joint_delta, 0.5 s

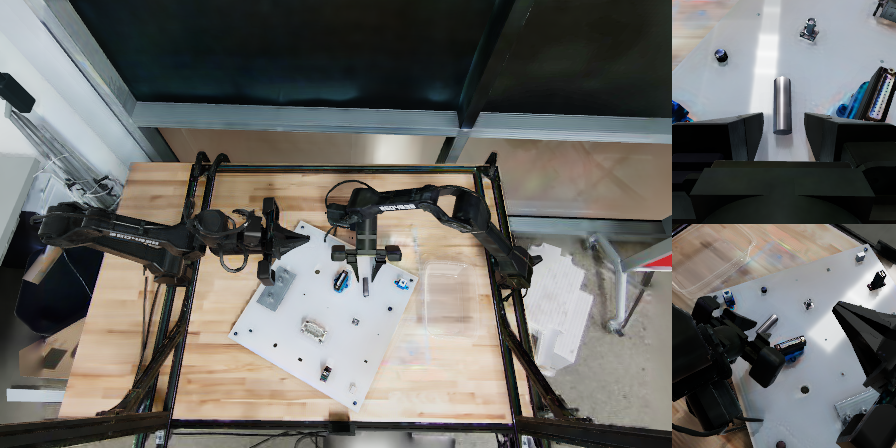R joints -17 134 98 -72 -45 65, 396 11 50, -1 74 -67, 100 2 0, 33. Camera 469 303 1037, 1 -42 -91, -100 -1 0

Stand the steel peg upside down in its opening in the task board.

R502509486524500504501
